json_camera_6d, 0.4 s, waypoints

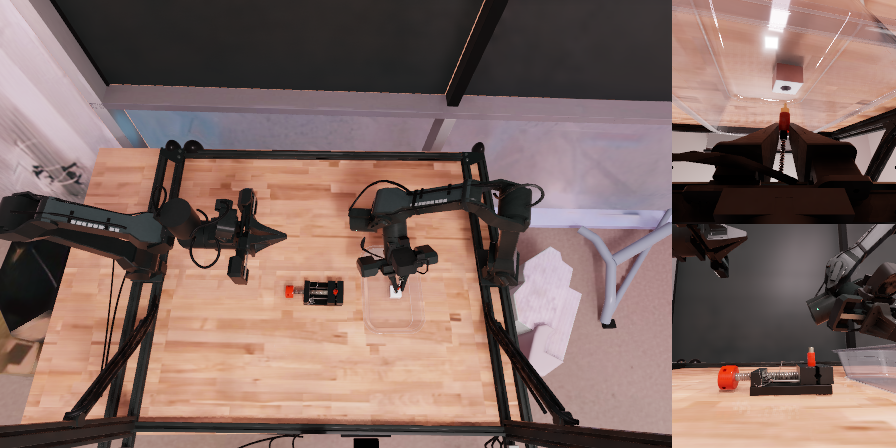R 153 154 978, 12 93 35, 98 -17 13, 10. Camera 1017, 5 -41 -91
{"arm": {"position": [0.153, 0.154, 0.978], "rotation": [-0.184, -0.327, 0.927, 0.976, -0.174, 0.132], "gripper": 0.010}}

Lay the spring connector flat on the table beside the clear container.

{"arm": {"position": [0.154, 0.144, 0.954], "rotation": [-0.186, -0.326, 0.927, 0.976, -0.174, 0.134], "gripper": 0.000}}
